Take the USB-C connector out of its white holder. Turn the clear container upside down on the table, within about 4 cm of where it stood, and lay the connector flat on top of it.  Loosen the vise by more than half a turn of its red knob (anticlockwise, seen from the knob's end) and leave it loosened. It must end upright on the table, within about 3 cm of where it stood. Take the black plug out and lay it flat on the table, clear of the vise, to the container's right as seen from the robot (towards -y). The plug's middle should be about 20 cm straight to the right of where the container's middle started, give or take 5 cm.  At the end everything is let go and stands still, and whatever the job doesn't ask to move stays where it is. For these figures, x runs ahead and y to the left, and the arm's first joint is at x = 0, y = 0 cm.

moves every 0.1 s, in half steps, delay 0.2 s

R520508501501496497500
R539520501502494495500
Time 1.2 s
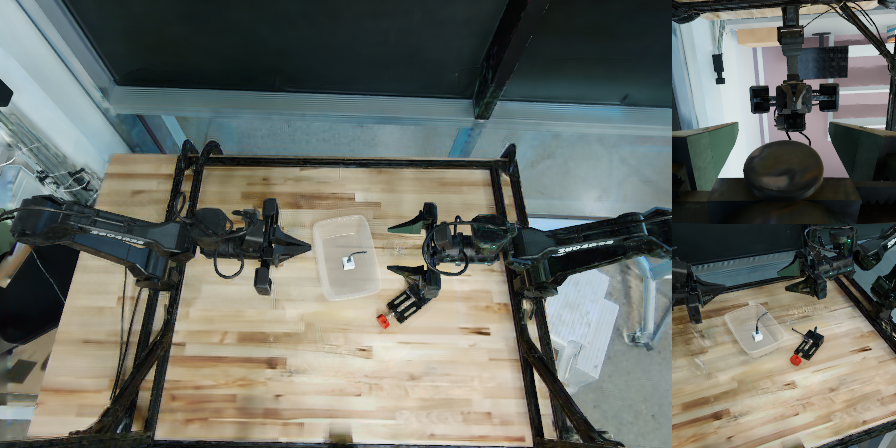C565 R527694326401512505494495400080

R563536503506486492500
R579546501509478488500
R585562506512466481486
R582570511517456475486
R557576516520446472477
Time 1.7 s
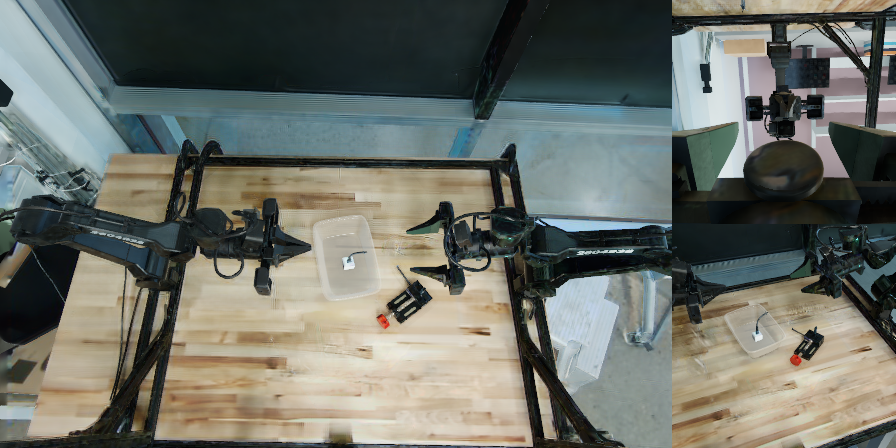C565 R542701328402520492508498400075

R533576520521442469485
R495570527521438469477
R469572532521440469484
R438566535518444472485
R418562538517450475493
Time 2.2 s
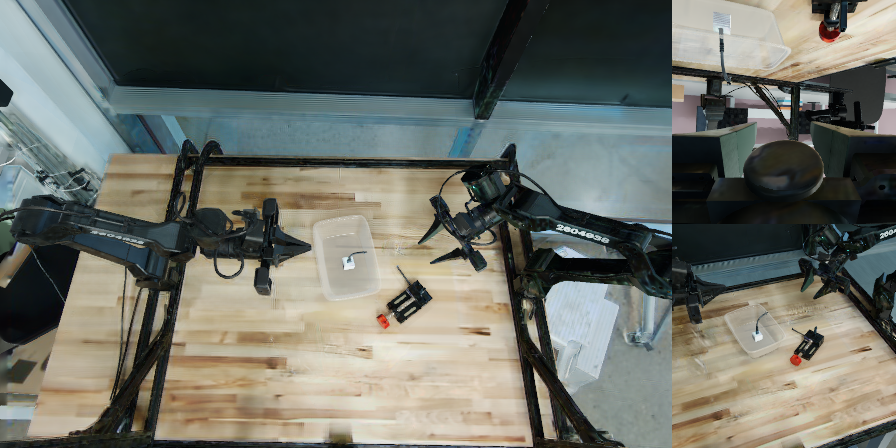C565 R548719333426546452557505418040

R405554536513460478500
R400548536511468483500
R403538531506478487500
R409534526507482491500
R428524519506486494500
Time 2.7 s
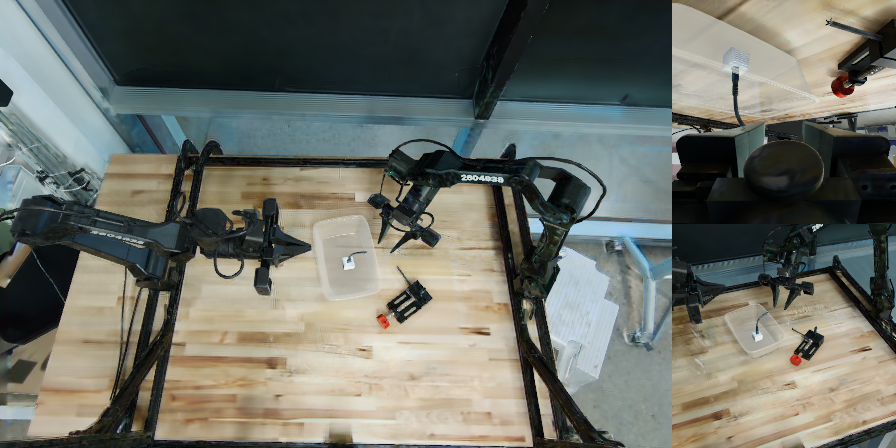C565 R525732342454562436581500441034

R444518516502492495500
R471510508
R492506503
hold
hold
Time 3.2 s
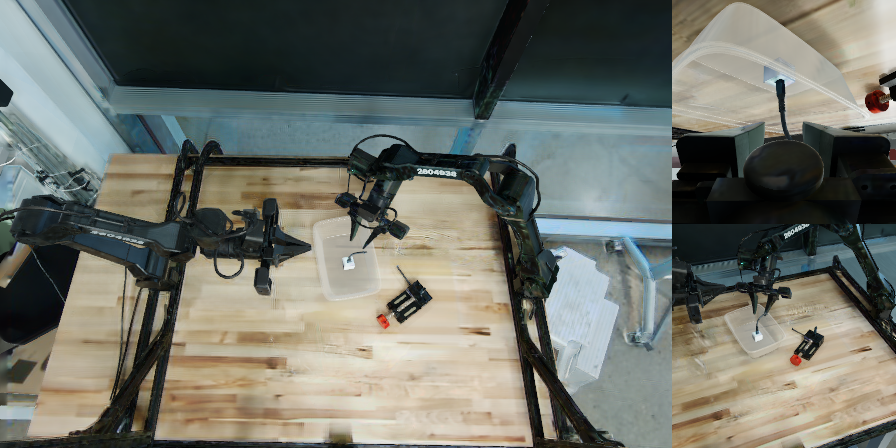C565 R513736346460564435584499446034

R494510489
R488520479500502500500
R485526471
R484526472500504500500
R484526474
R484524478
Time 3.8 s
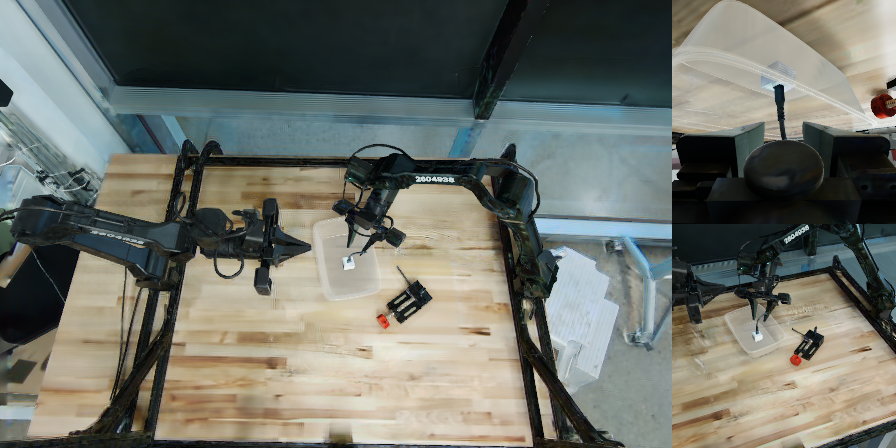C565 R511741341459565436584499445034

R492514488500500500467
R499506496500500500467
R500500500500500500480
R502502499500500500494
R502500499500500500494
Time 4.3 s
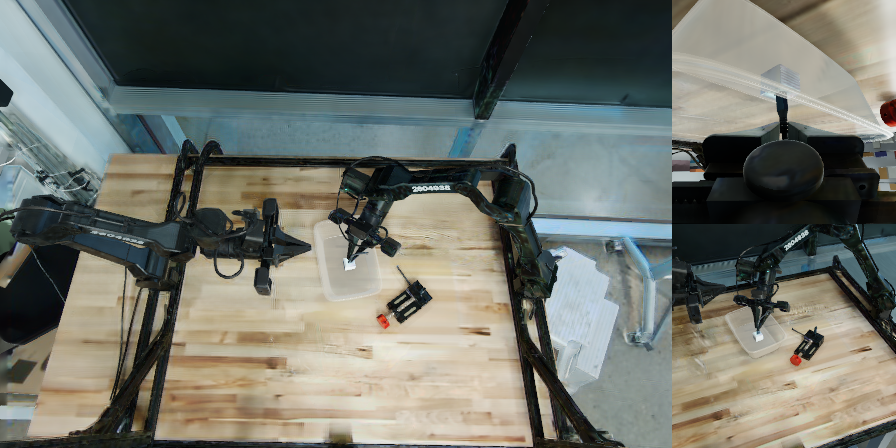C565 R509743338459565436583499445008

R500500500500500500494
hold
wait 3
R501484497
R503464497
R503456497497504497494
